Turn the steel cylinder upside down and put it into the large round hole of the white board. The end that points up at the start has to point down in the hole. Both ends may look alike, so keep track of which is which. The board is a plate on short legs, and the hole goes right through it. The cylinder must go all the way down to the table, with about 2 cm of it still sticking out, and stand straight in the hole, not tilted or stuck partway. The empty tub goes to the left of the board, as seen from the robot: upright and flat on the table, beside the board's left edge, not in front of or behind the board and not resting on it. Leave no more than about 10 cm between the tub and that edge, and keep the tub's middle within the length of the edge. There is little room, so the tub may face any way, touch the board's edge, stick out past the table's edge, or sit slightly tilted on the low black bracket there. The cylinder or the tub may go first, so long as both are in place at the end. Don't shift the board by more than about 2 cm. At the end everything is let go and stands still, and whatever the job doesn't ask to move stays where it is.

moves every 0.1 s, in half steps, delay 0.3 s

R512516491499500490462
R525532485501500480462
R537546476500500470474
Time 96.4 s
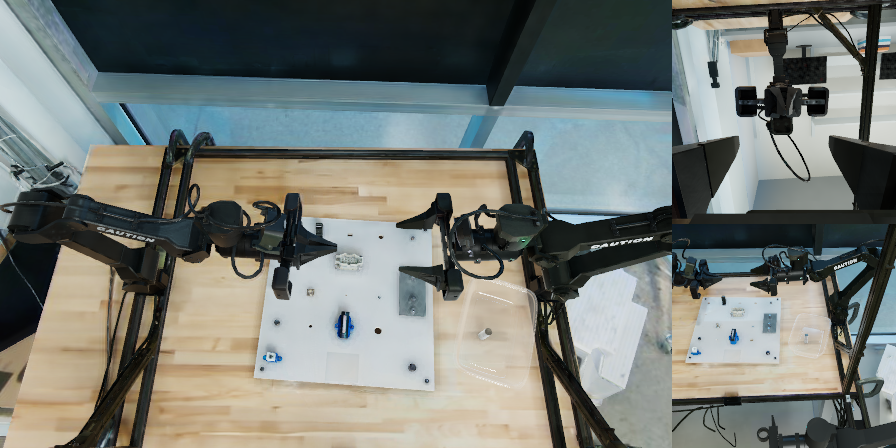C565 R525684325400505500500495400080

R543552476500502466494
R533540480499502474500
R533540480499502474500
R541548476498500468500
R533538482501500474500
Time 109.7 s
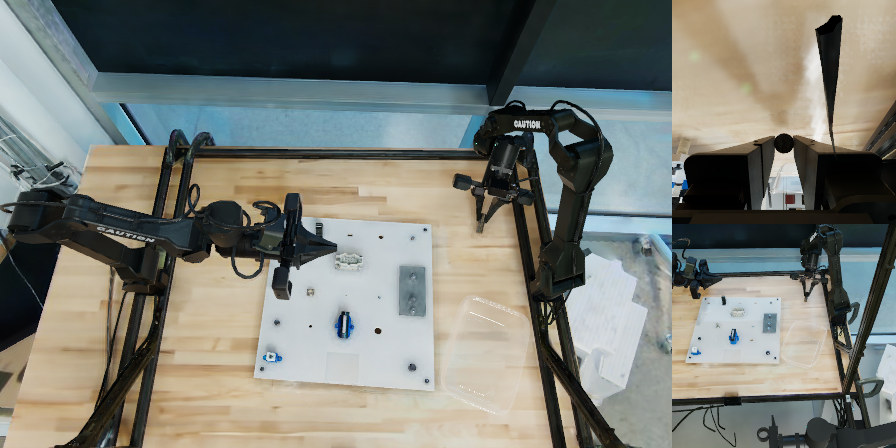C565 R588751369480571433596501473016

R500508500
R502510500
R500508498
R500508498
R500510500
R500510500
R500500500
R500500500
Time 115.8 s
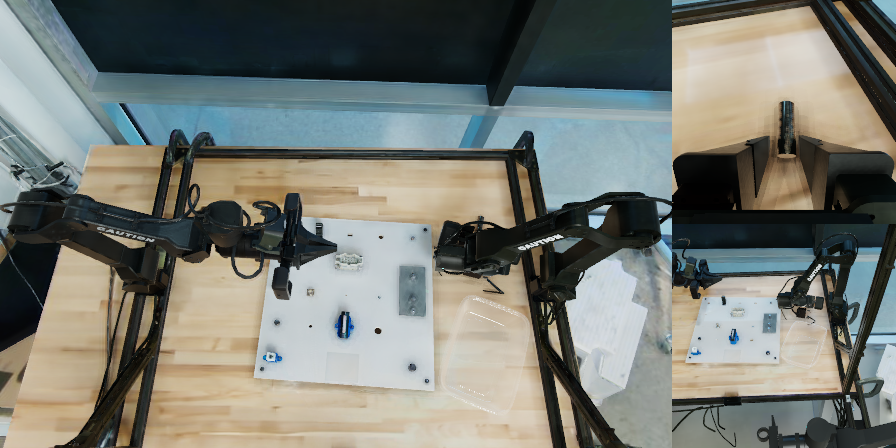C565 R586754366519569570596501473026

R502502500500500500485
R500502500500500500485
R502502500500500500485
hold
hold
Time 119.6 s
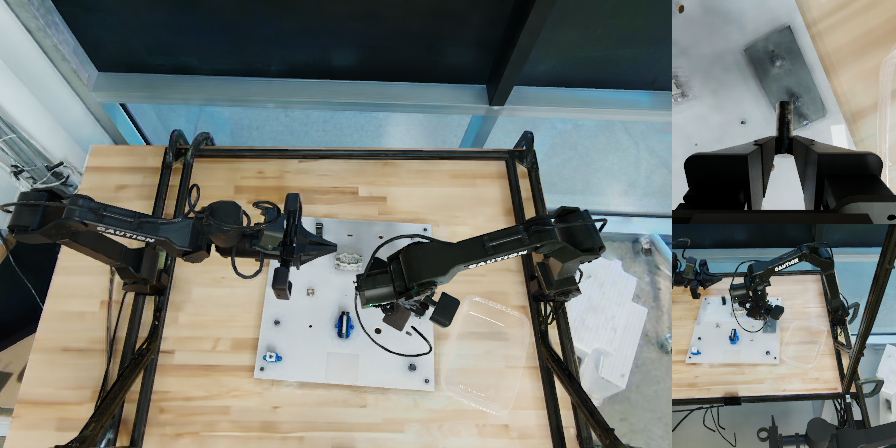C565 R533731313502600504586501450016

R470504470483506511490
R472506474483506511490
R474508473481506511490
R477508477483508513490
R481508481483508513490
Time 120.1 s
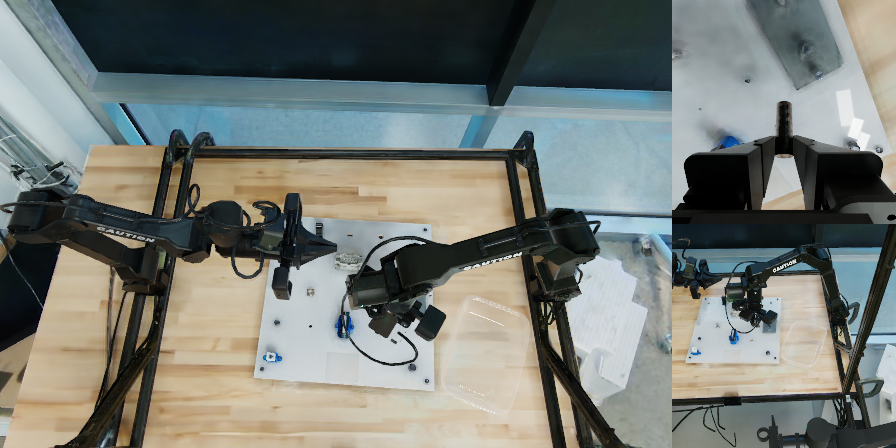C565 R525733305491599489583501444016

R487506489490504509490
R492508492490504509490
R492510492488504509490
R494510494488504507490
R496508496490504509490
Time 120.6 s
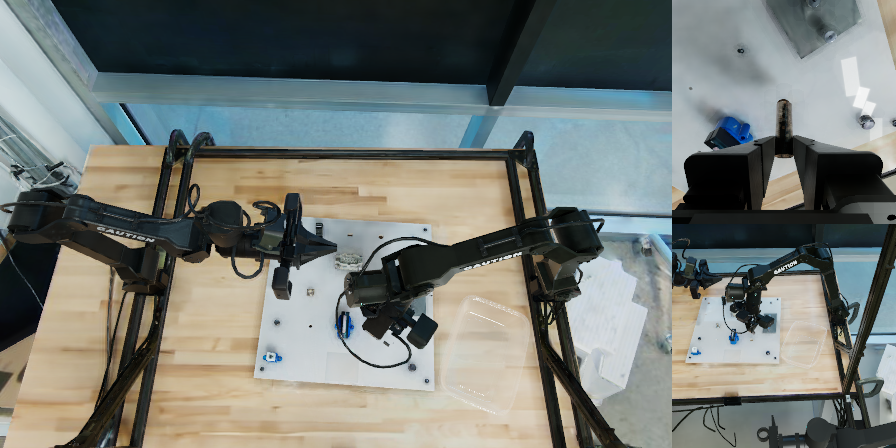C565 R521735301482596478580502440016

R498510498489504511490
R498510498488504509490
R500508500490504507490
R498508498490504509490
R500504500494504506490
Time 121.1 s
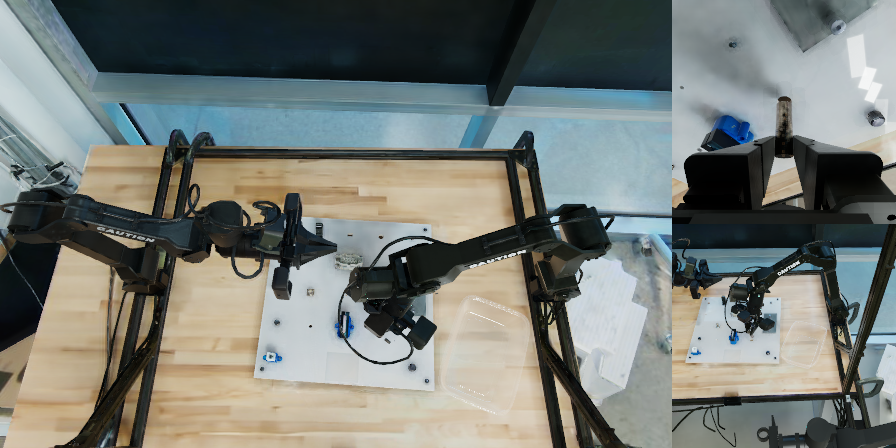C565 R520738300474592470577501436016

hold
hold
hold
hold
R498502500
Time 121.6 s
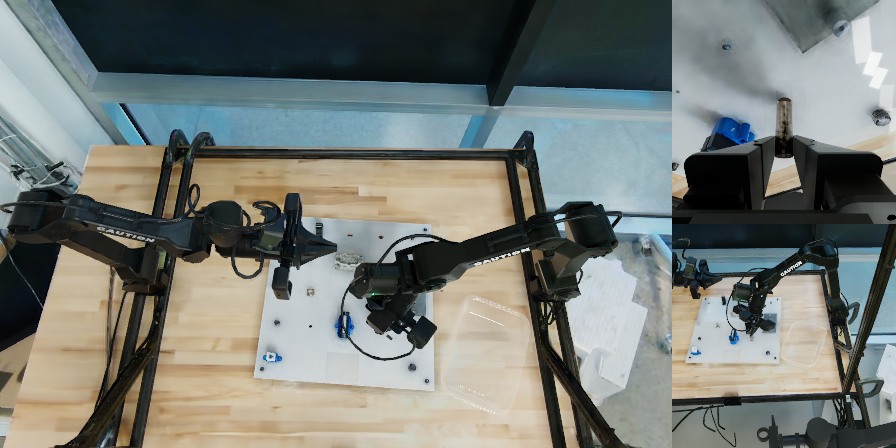C565 R520739300470589467576501435016

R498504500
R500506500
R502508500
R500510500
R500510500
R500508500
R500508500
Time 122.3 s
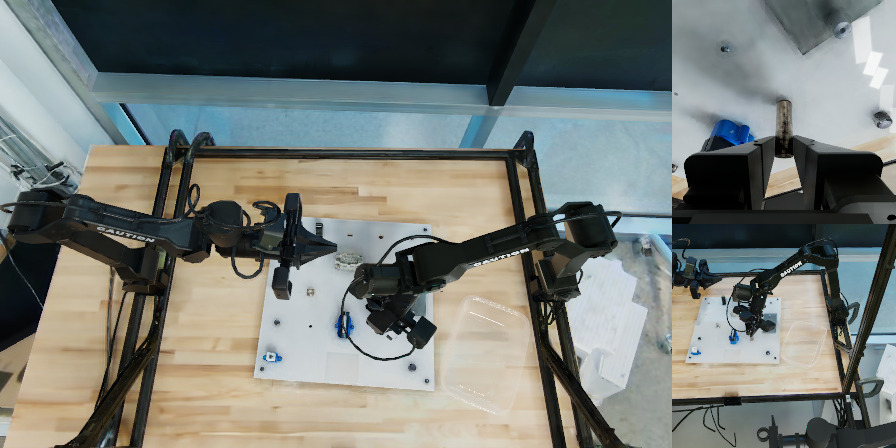C565 R520740300470589467576501435016

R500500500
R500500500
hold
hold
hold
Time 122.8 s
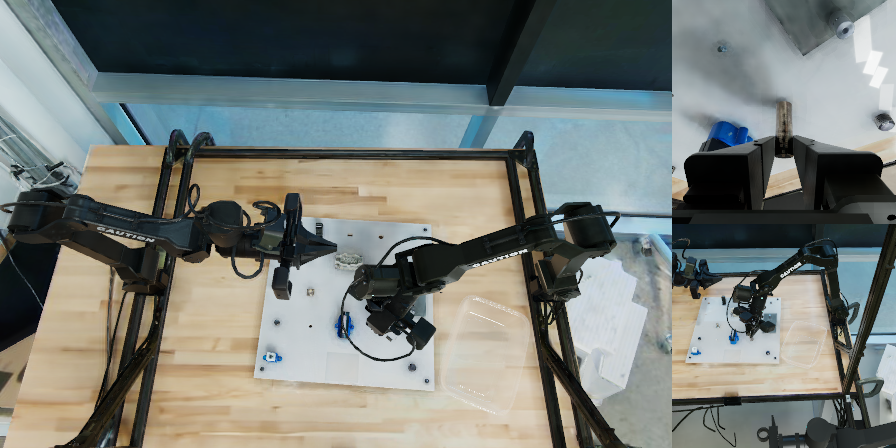C565 R520741300470589467576501435016

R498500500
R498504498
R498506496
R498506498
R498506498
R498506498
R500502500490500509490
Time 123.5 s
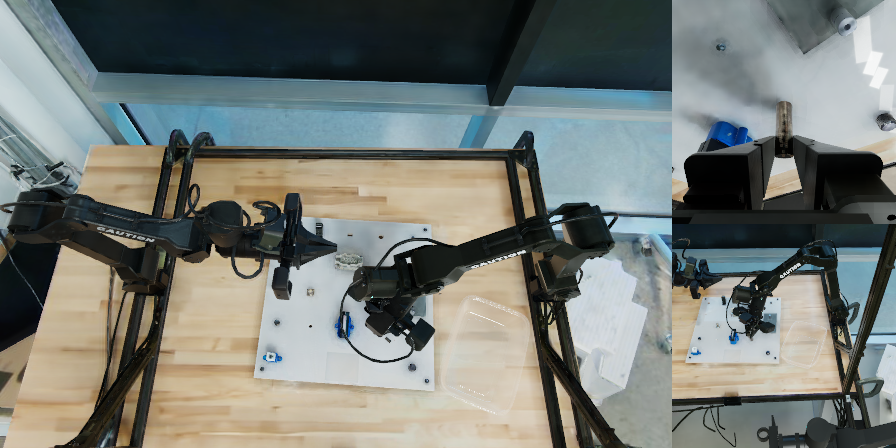C565 R519742299470589467576501435016

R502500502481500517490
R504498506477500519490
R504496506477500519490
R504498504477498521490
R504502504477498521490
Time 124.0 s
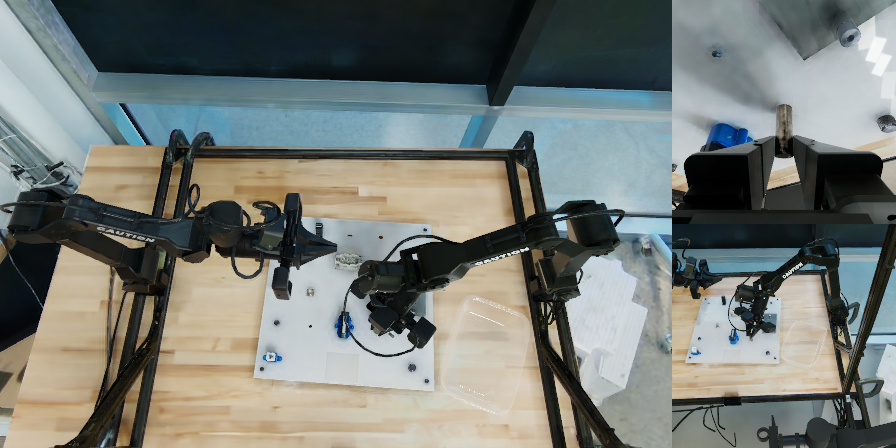C565 R520742300462583458575501434016

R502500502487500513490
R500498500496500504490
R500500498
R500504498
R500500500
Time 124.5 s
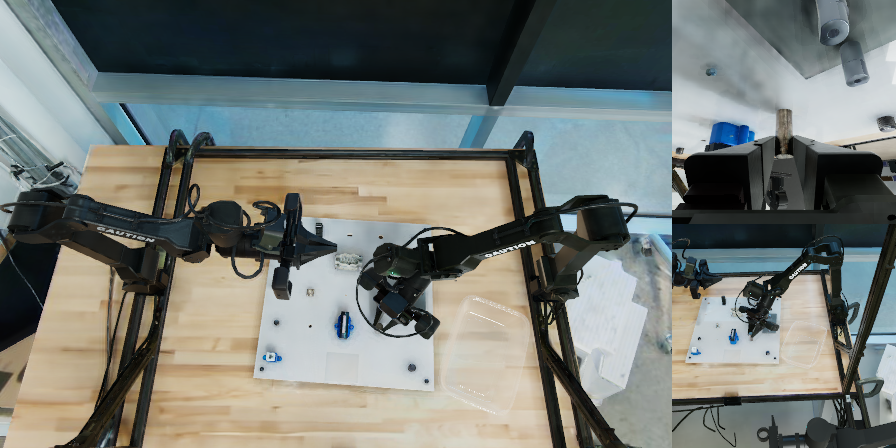C565 R520742301453571448575501433016

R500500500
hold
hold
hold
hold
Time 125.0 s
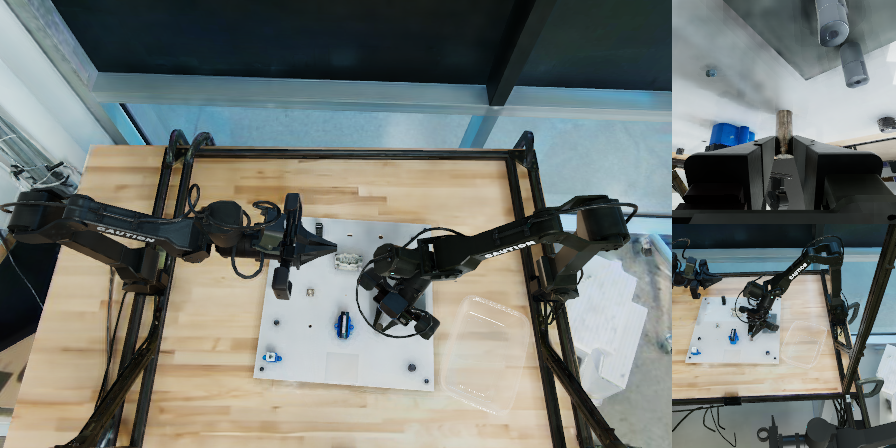C565 R520743301453571448575501433016

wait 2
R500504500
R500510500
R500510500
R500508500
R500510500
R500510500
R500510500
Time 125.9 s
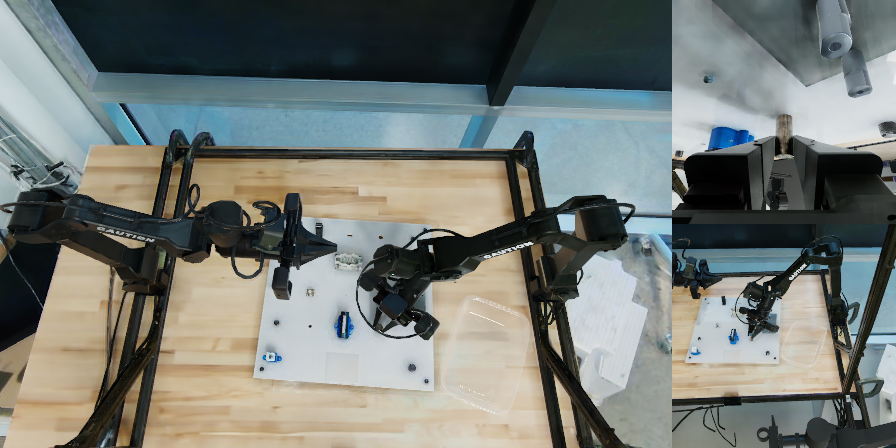C565 R520744301453571448575501434016

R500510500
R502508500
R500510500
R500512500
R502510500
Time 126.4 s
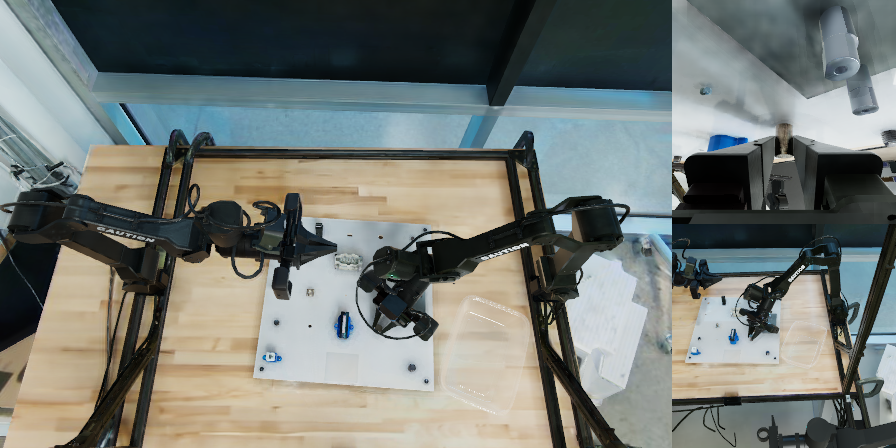C565 R520746301452571448575501434016

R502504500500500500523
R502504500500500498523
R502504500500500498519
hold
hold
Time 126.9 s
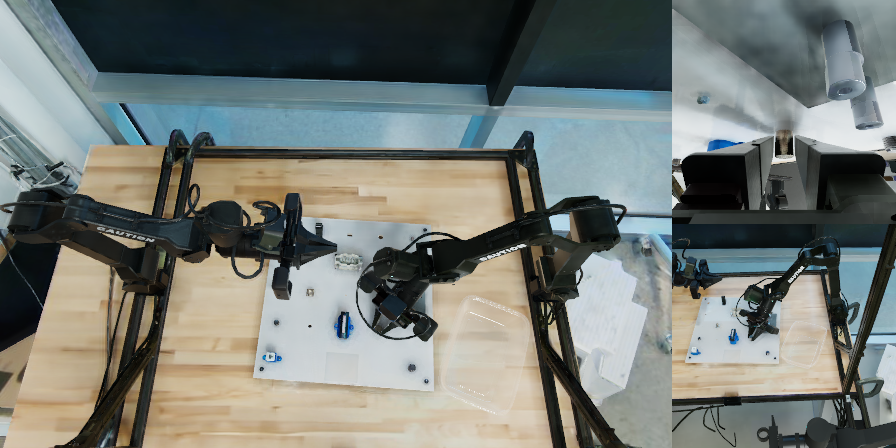C565 R520748301452571448575501434034

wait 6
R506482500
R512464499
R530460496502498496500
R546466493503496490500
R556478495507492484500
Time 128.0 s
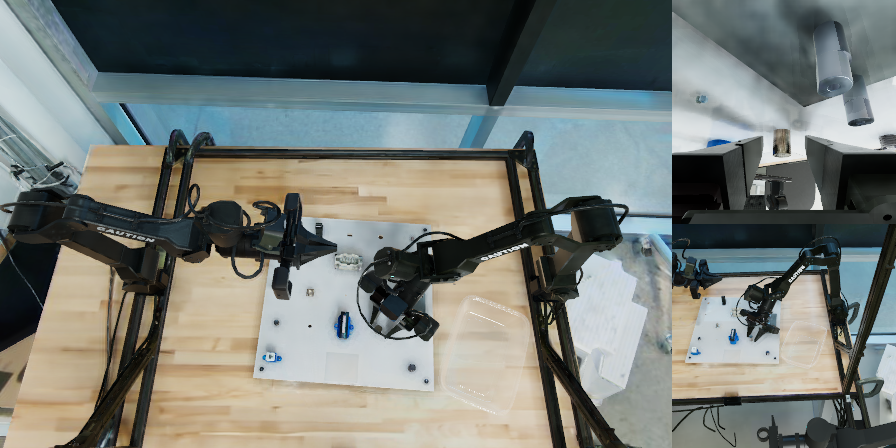C565 R522745301453571447575501434037

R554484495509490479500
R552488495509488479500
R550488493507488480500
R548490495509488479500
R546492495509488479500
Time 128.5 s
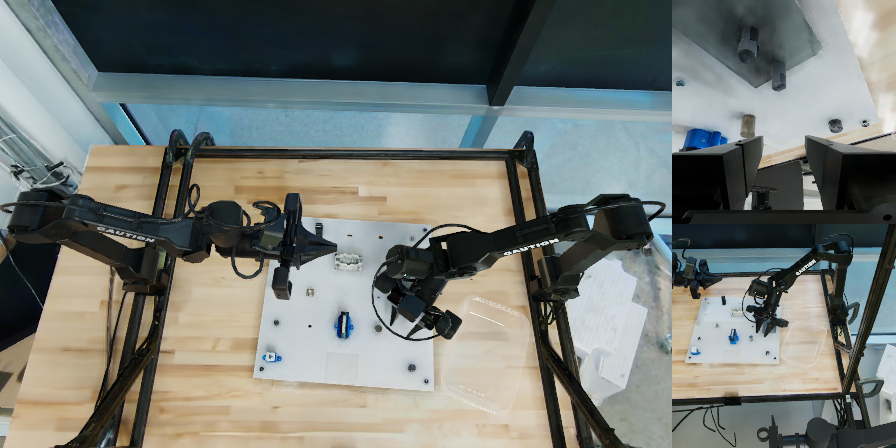C565 R534739299467579449579493439037

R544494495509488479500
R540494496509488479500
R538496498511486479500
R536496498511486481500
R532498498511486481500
